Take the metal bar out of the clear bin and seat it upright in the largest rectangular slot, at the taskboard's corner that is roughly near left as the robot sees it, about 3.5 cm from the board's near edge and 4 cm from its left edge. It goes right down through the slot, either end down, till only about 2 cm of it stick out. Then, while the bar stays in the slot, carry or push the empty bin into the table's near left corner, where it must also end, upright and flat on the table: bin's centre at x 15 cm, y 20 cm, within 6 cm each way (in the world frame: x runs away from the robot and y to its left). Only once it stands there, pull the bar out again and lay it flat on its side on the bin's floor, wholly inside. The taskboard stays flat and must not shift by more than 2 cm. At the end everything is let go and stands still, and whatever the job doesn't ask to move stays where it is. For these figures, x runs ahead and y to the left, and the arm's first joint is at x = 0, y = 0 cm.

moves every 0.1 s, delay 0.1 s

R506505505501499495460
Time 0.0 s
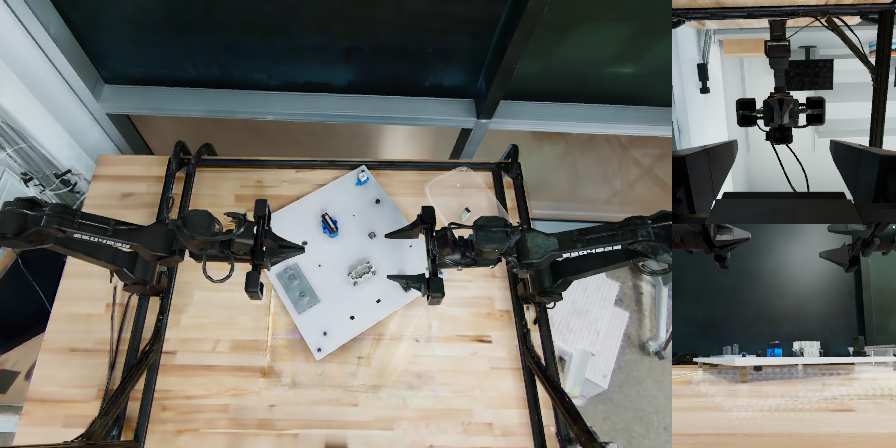C564 R527693328401510499500495400080

R512511511503497490460
R517514515505495486470
R519517516505494484490
R520517518505495483500
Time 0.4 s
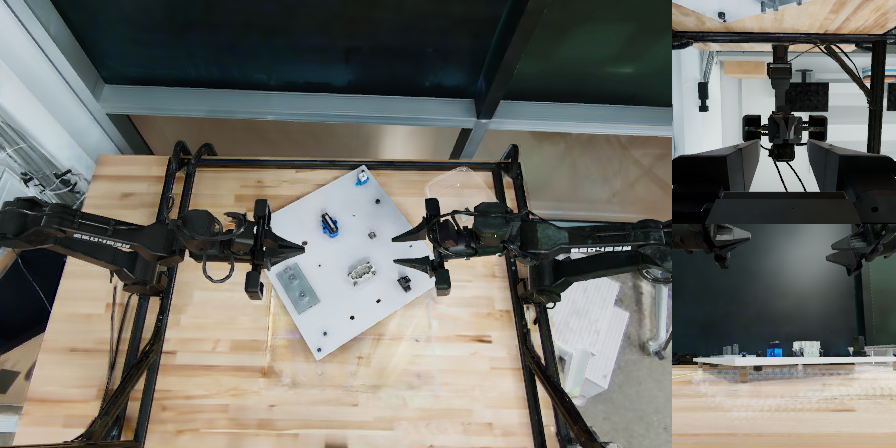C564 R533698334404528495505500400039

R520519519505495482500
R521518518506494482500
R522519518505494482500
R521519518505494482500
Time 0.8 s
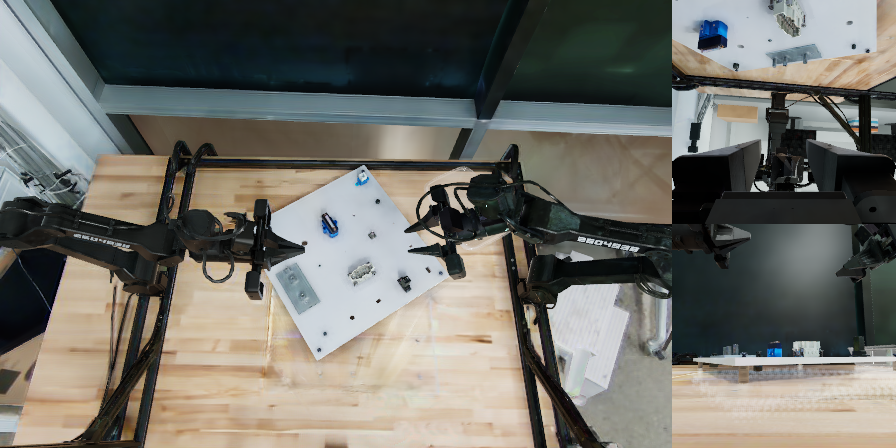C564 R540704341413548492512504401039

R521519519505495482500
R521520519505494482500
R522520519506494482500
R522520519506494482500
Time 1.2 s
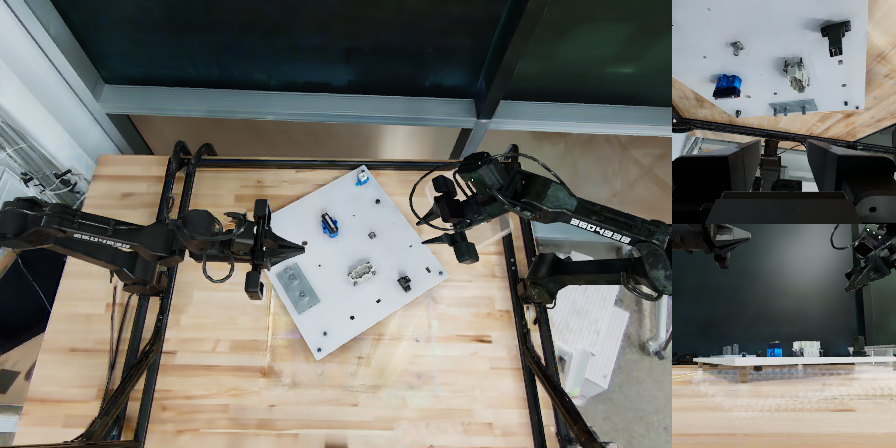C564 R550713349430571489522507403039

R522520519505495482500
R523521521505495482500
R523521521505494482500
R523523521505494482500
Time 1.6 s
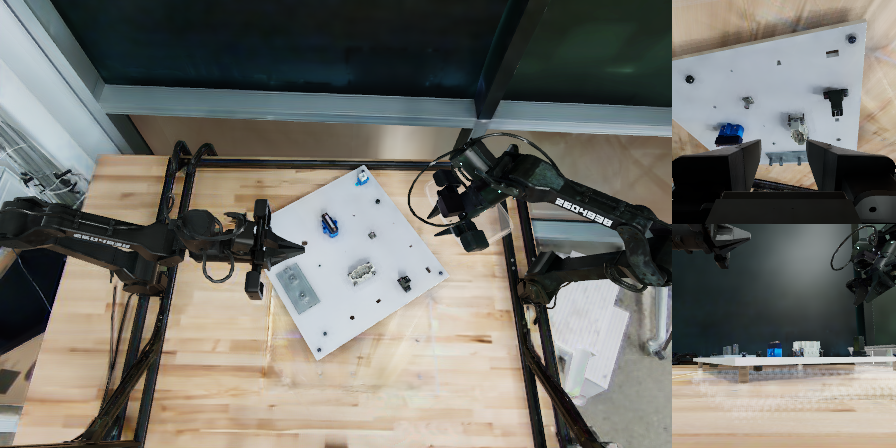C564 R557720356448585489530507405039

R523523521505495483500
R515514513503497490500
R515514513503496490500
R519519516504496486500
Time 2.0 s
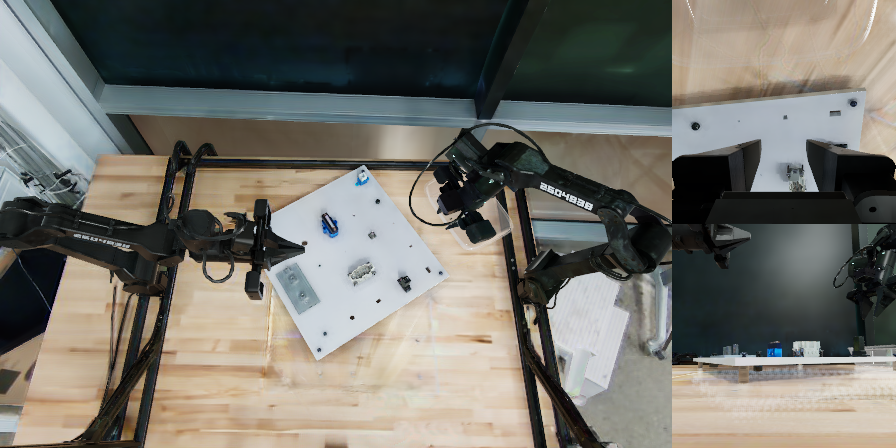C564 R565728363467594491538505408039

R517516514503497488500
R516516514504497489500
R516517515503496489500
R518519515503496489500
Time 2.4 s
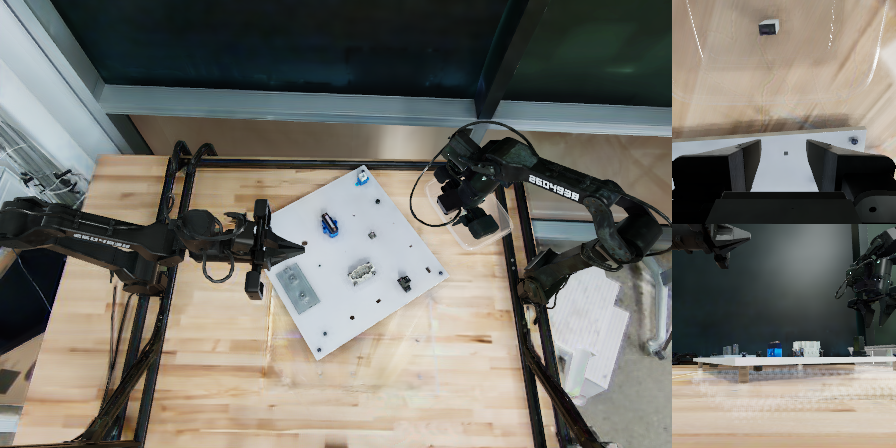C564 R573735369485599496544503410039

R514515512502497491500
R511512509502498493500
R509510508502498494500
R507509506501499496500
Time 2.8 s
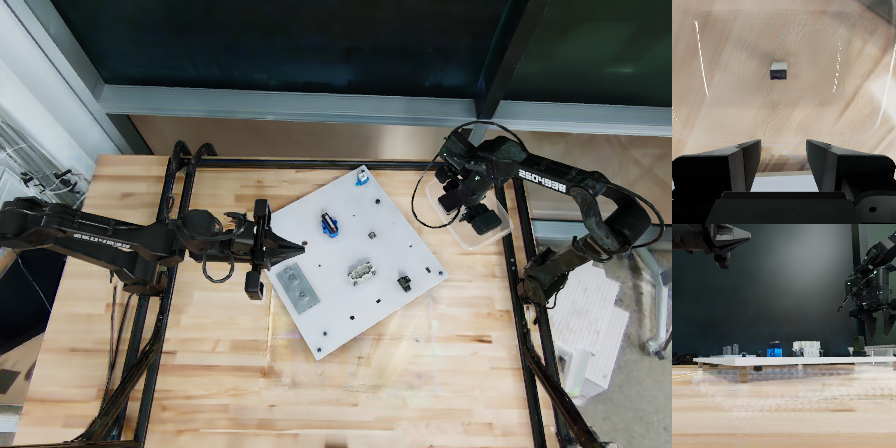C564 R577740374494600498547501412039

R507507504500499496500
R505505503501499497500
R504505503501499497500
R504505503
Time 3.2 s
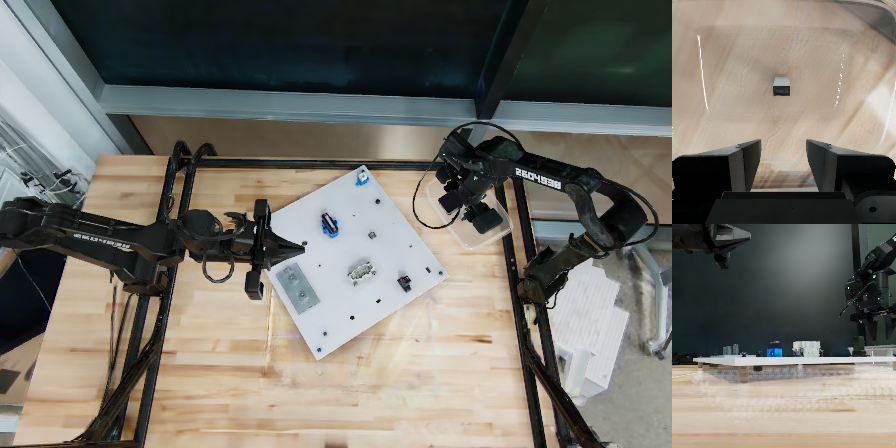C564 R579742375498600499548500412039

R504505502500499498500
R504504503500499497500
R503503502
R501501501
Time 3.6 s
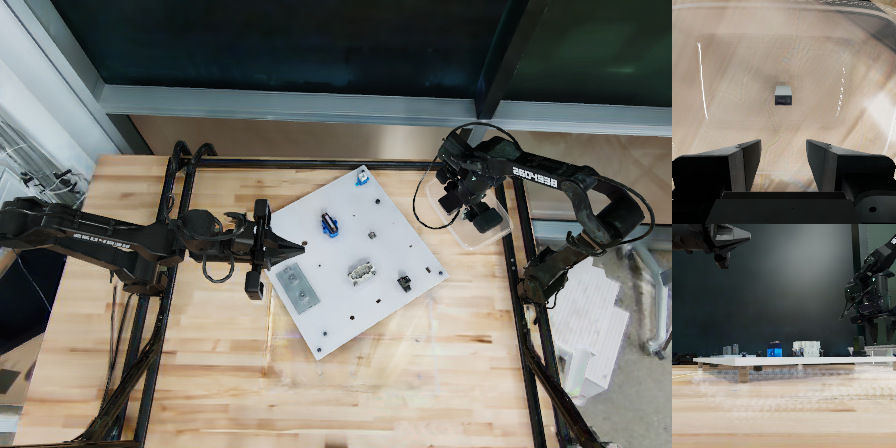C564 R581744376501600500549499413039

hold
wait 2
R508506504
R514510507
R516510507500501500500
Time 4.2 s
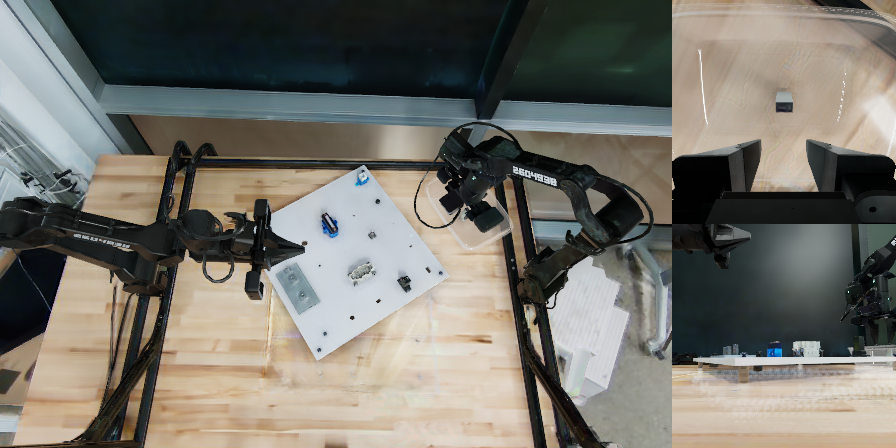C564 R583746378502600499549499413039

R509506504
R505507502
R504508501
R504509501
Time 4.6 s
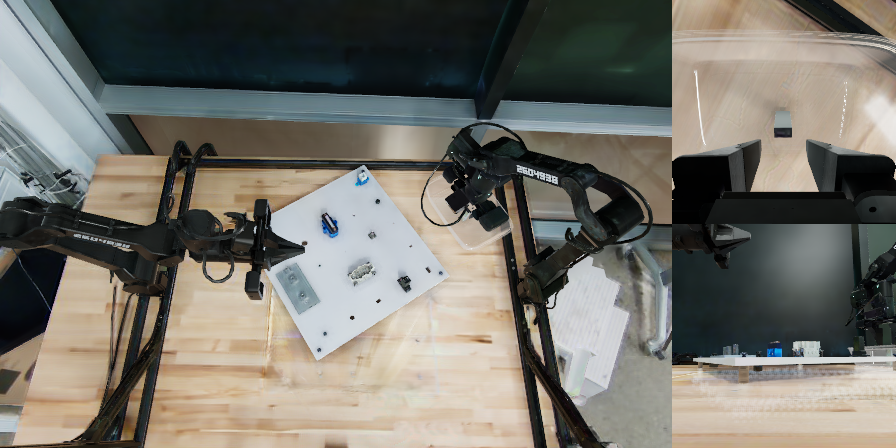C564 R586748379501600500548499412039

R503507501
R503506501
R503506501
R503506501
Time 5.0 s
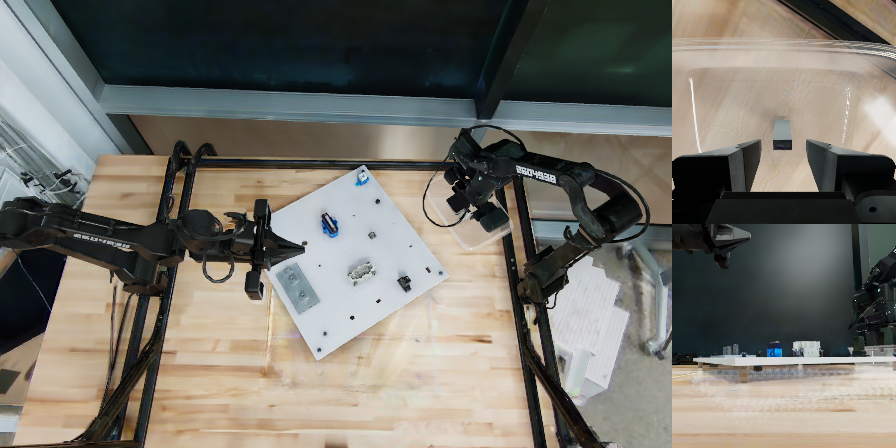C564 R587751380501600500548499412039

R503506501
R502504500
R501502499
hold
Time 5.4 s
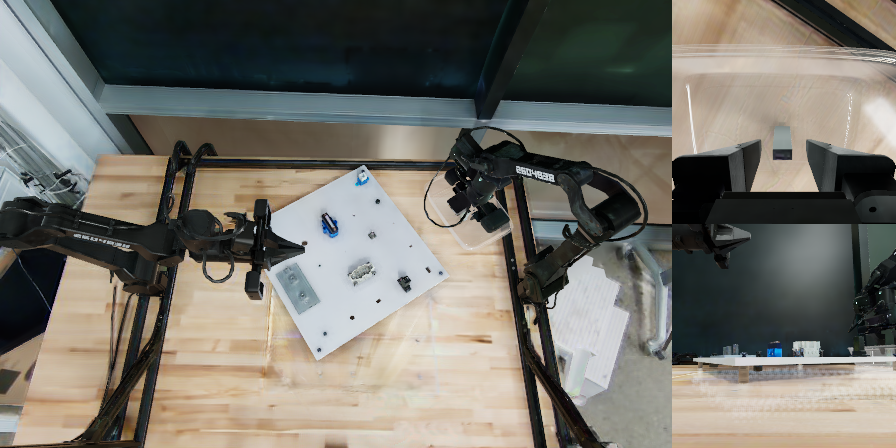C564 R588752380501600500548499412039

hold
hold
R500501499500500500461
R500501499500500500461
R500500500500500500475
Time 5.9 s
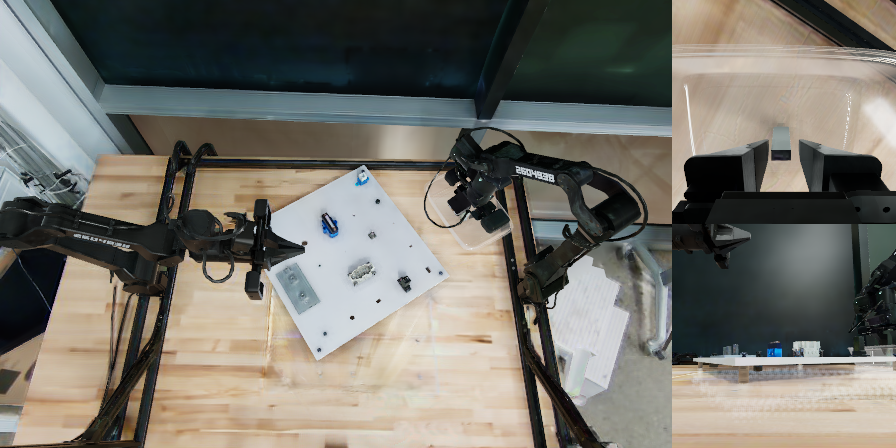C564 R588753380501600499548499412016

R500500500500500500485
R500500500500500500485
R500499501500500500485
R500500500
hold
